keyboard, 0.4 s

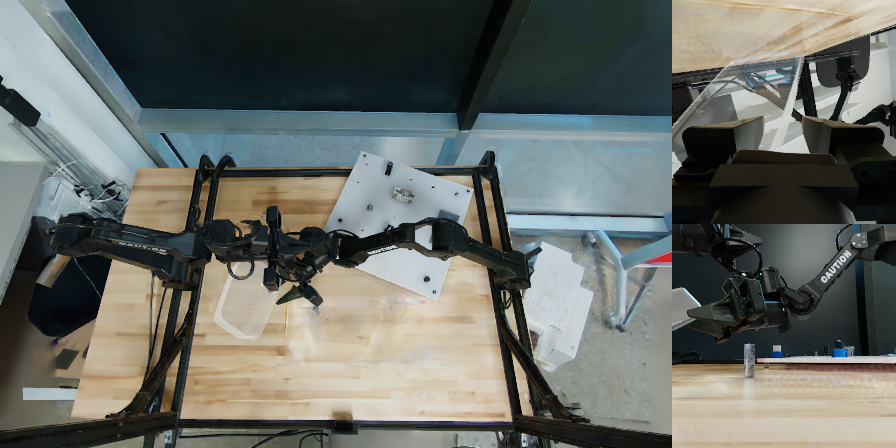R -179 951 224, -75 18 -63, 60 -21 -77, 38. Camera 1046, -2 91 41, 100 2 0

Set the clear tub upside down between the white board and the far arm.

> d18 f38 w31 i14 q2 l8 z13
